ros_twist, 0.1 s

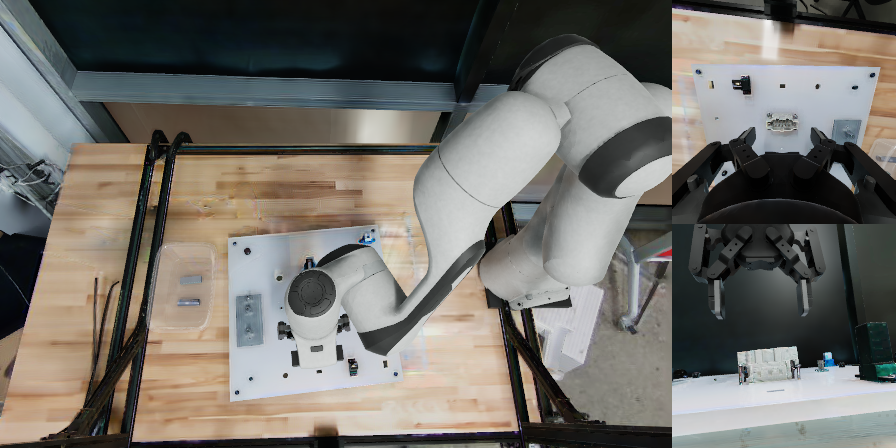R 485 158 109, 0 0 -100, 99 11 0, 85. Camera 476 314 1041, -4 -40 -91, -100 2 4

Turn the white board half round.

twist: {linear: {x: 0.000, y: 0.000, z: 0.000}, angular: {x: 0.00, y: 0.00, z: 0.00}}
gripper: {position: 0.085}
